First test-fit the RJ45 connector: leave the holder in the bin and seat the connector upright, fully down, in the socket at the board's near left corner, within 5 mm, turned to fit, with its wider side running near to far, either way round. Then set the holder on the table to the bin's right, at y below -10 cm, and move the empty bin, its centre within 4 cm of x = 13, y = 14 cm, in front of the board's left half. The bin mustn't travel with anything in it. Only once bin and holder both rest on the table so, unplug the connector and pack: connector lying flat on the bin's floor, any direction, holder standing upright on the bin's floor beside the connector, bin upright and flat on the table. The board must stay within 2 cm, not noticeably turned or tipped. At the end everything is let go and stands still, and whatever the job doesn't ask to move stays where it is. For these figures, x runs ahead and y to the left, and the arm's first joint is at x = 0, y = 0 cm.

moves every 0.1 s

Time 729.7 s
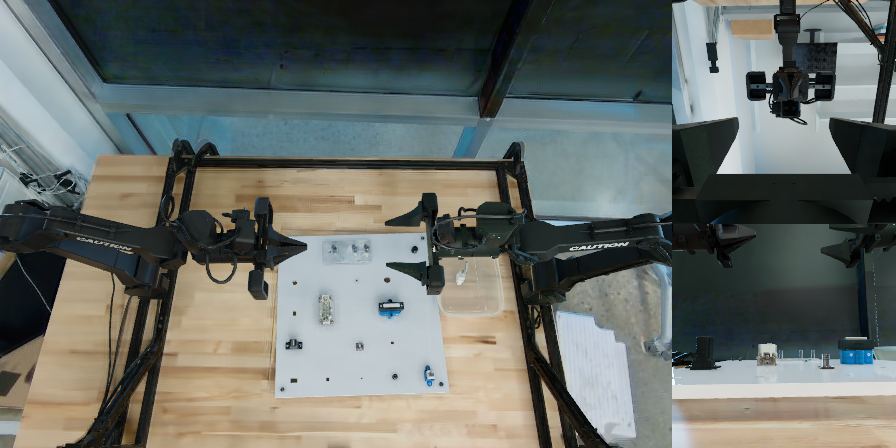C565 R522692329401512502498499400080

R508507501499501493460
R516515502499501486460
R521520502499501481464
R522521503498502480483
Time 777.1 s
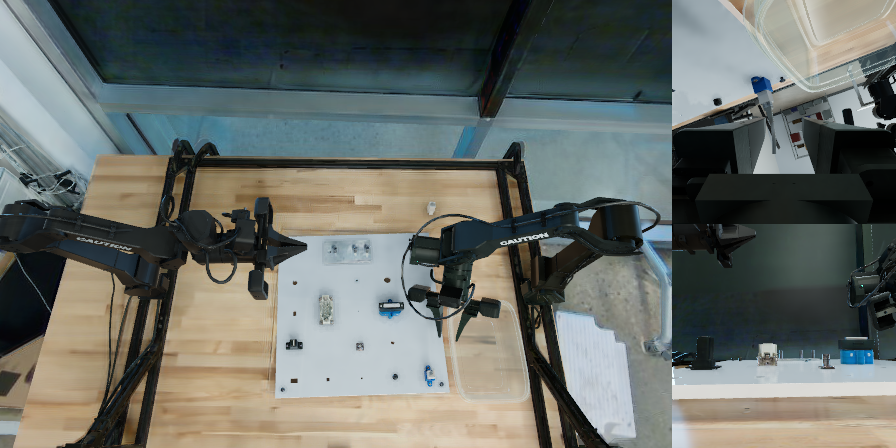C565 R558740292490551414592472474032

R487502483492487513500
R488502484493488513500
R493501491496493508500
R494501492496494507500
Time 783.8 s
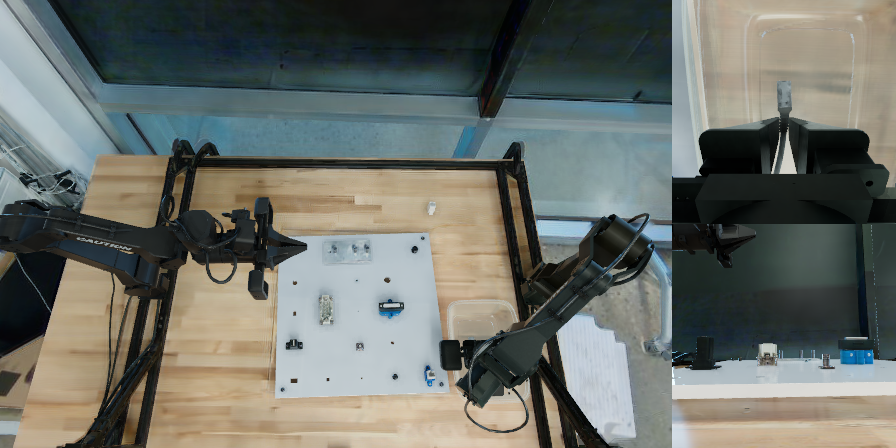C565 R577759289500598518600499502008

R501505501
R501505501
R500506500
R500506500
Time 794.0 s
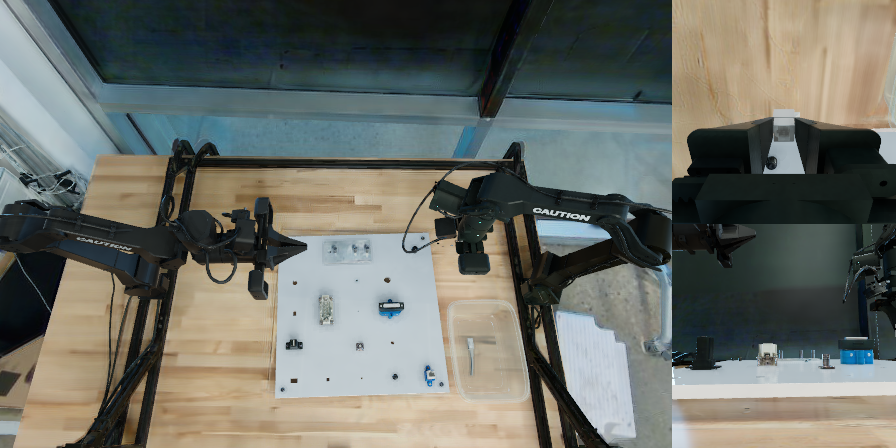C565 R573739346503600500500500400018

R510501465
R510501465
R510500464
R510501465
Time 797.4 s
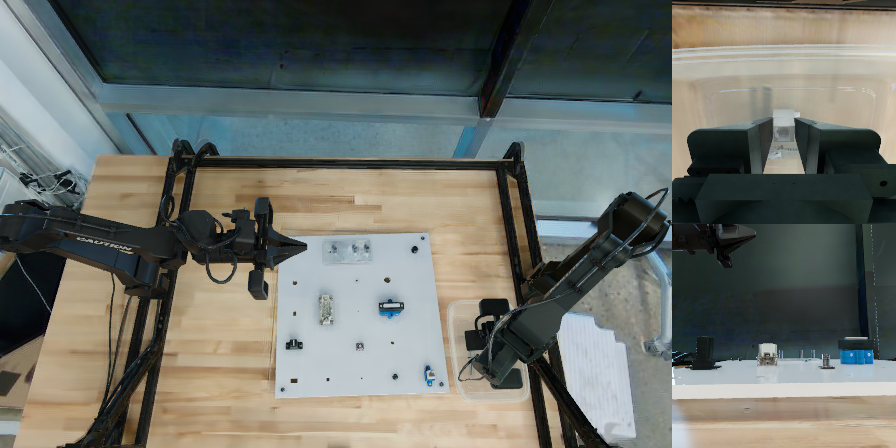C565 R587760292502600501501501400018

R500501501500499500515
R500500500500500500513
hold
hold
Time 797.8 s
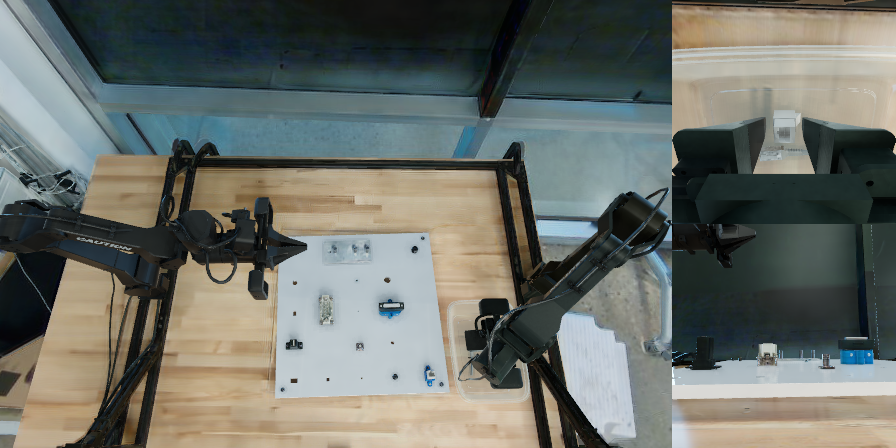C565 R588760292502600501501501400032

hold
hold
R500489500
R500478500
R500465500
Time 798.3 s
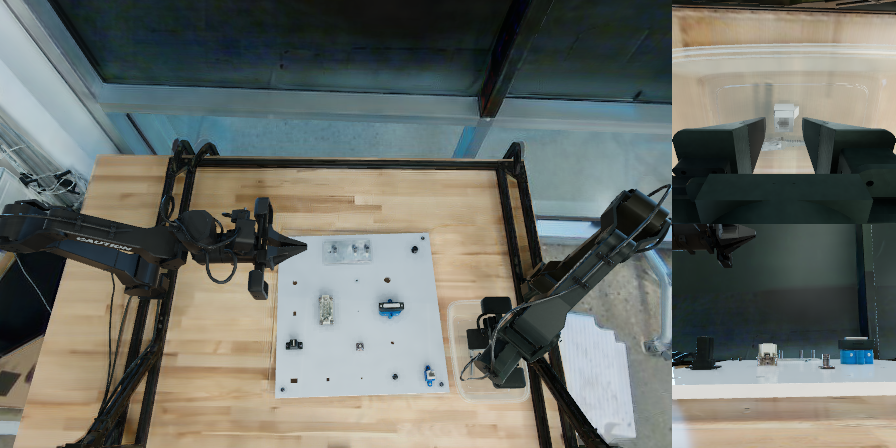C565 R587754292502600501501501400032

R500457500
R491456494500501501518
R483459489500501500518
R478471486500500500511
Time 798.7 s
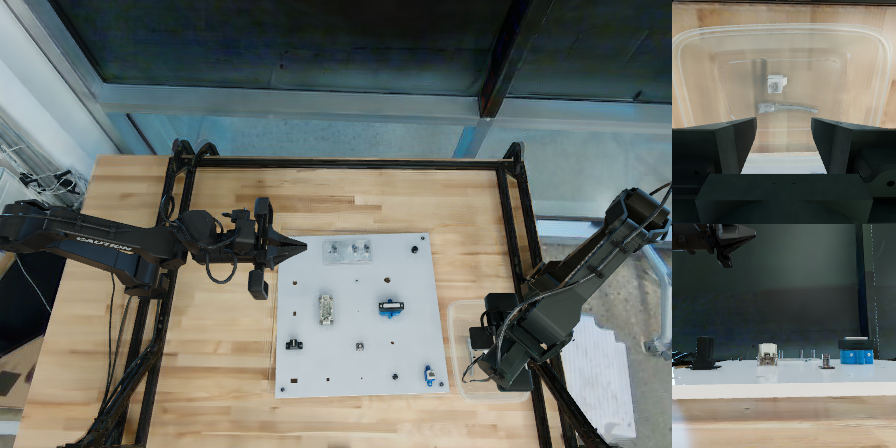C565 R582738288502600501500500400048

R481483488
R484490490
R487492491
R490494493
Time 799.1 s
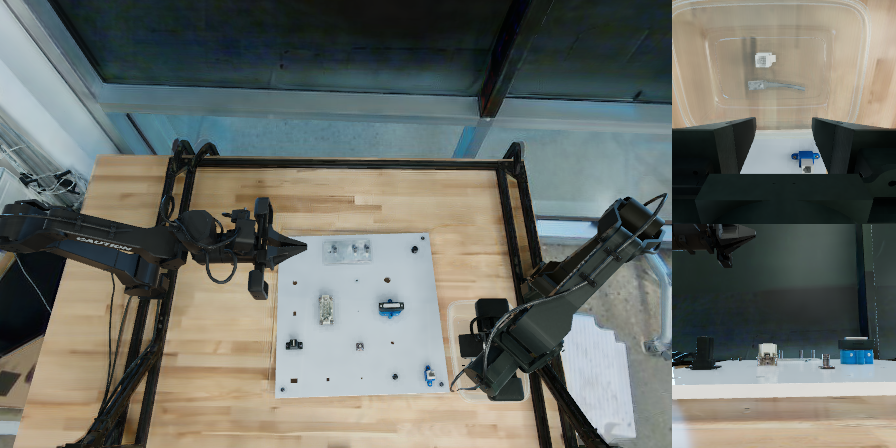C565 R576734284502600501501501400049

R494496496
R495497497
R495497497
R495497497
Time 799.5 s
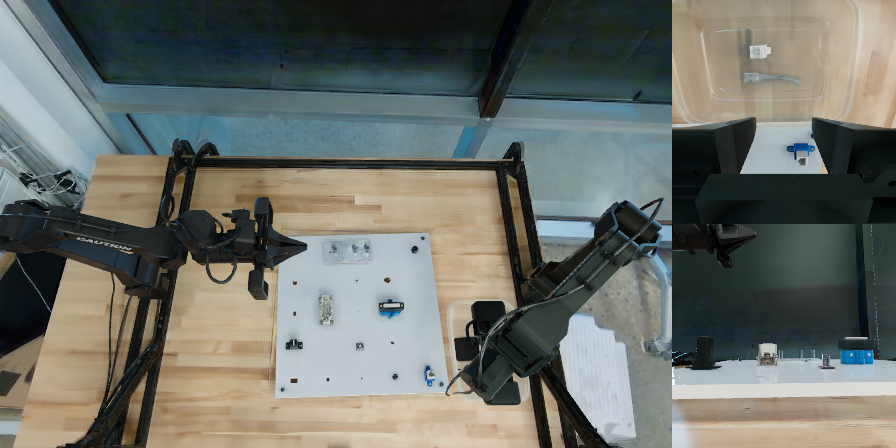C565 R574733283502600501501501400049

R496497497
R496497497
R495498498
R496498498
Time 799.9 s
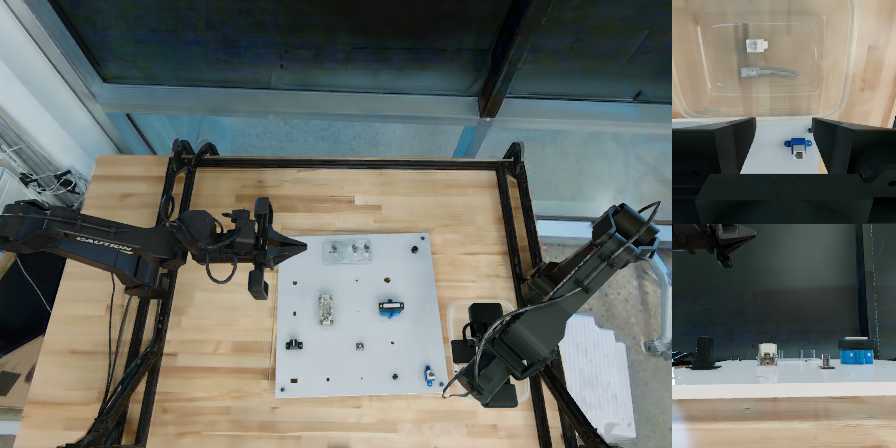C565 R572732282502600501501501400049

hold
hold
hold
hold
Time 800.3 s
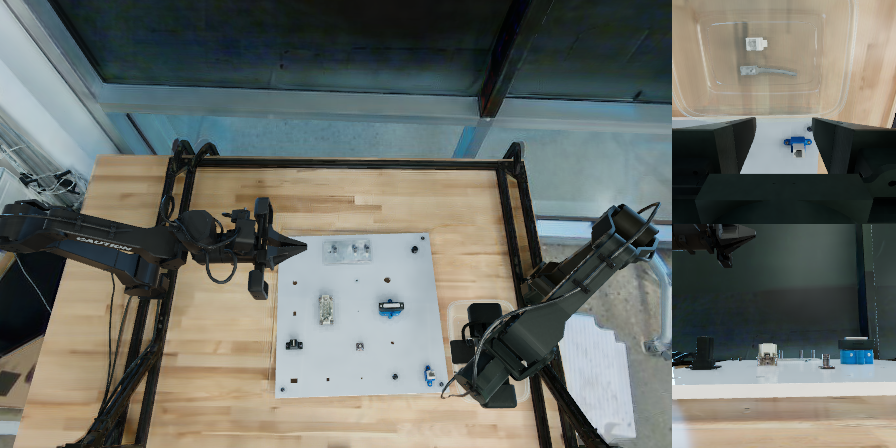C565 R572731282502600501501501400049

hold
hold
hold
hold
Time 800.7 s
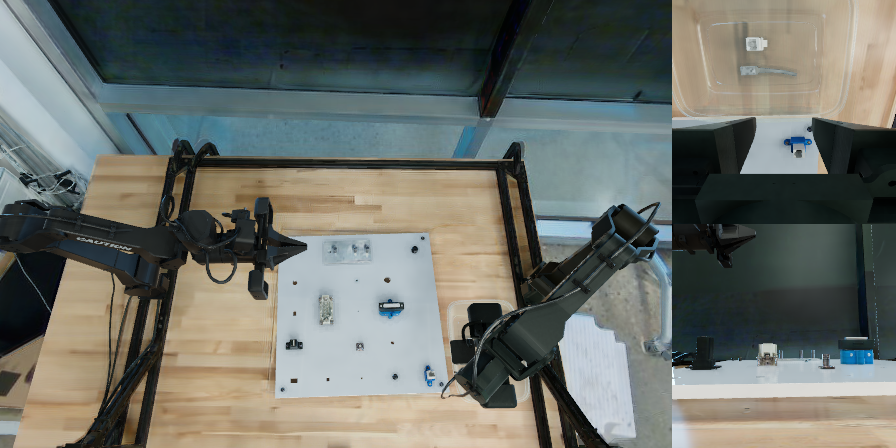C565 R572731282502600501501501400049

hold
hold
hold
hold
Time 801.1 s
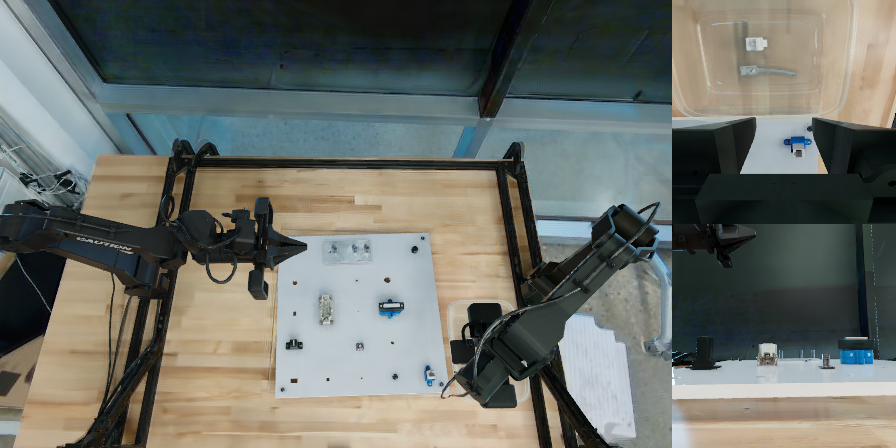C565 R572731282502600501501501400049

hold
hold
hold
hold
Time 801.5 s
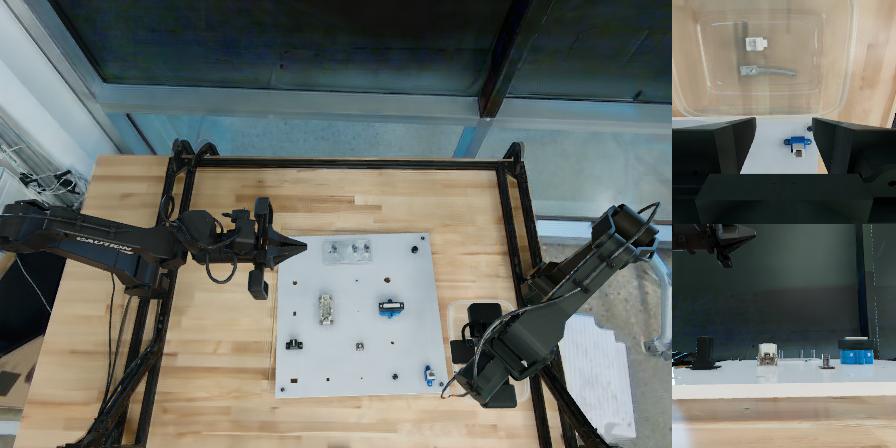C565 R572731282502600501501501400049

done
